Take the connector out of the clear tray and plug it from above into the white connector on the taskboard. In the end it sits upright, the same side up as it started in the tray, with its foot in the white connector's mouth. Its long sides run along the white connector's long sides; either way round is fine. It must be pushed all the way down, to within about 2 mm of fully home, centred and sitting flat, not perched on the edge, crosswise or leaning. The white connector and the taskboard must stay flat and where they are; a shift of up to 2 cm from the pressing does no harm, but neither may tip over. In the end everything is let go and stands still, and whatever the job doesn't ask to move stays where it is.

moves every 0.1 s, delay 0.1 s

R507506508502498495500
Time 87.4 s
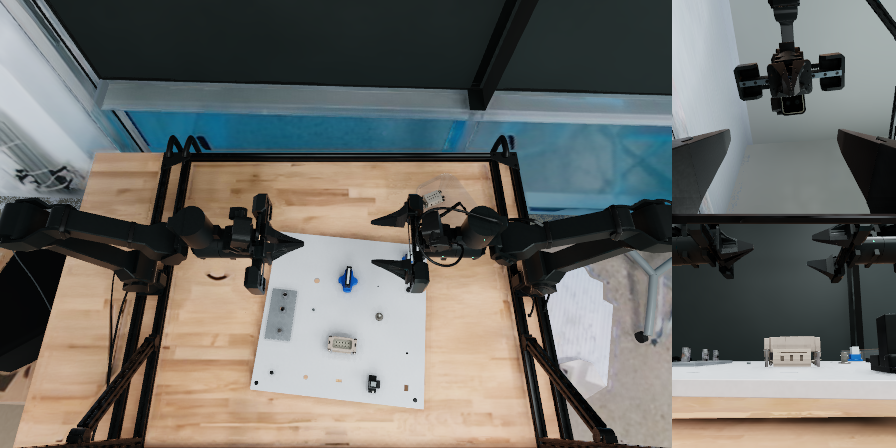C565 R516688326400502501499492400080

R513512516504497491500
R518518522506495487495
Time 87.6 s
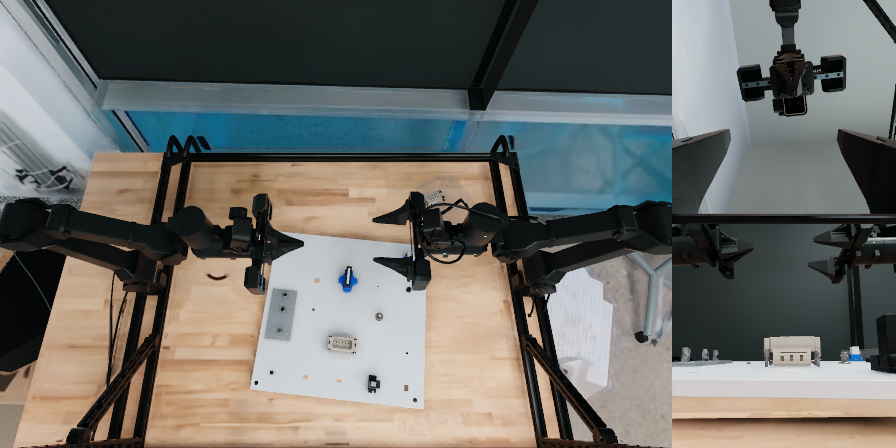C565 R519690330400508499501494400080

R520519524507495485495
R515513518505496489500
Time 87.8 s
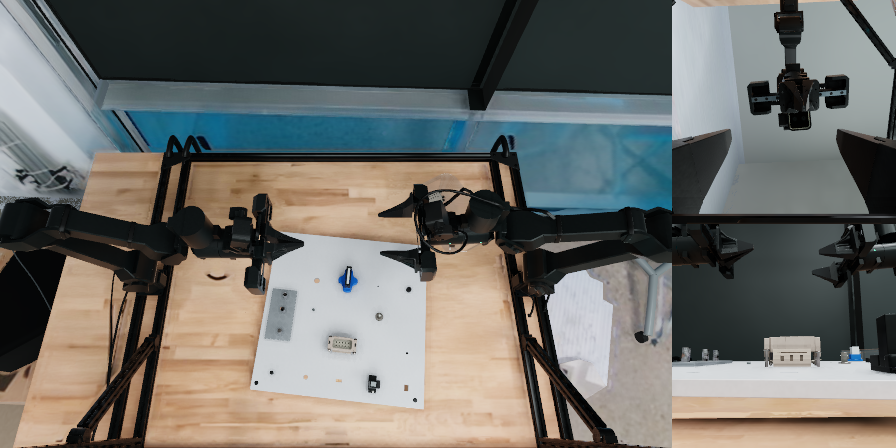C565 R523694334402517496504498400076

R515513517504496489500
R518515521505495488500
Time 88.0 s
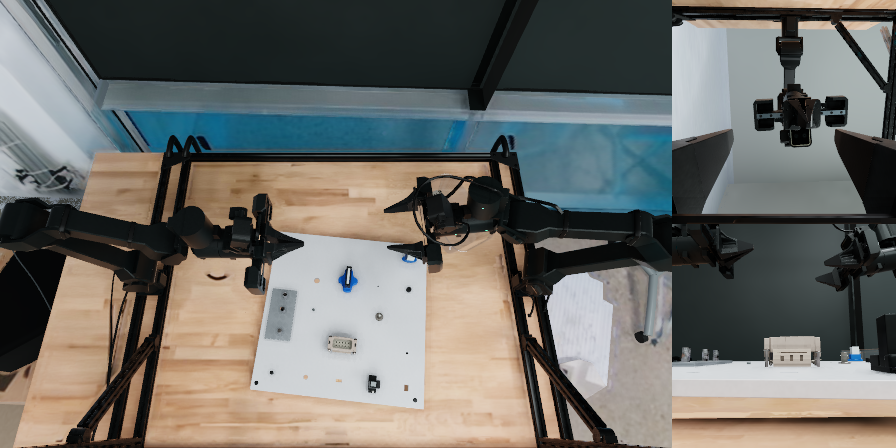C565 R525696338403524495506500400075

R516513518505496490500
R516514518505496489494
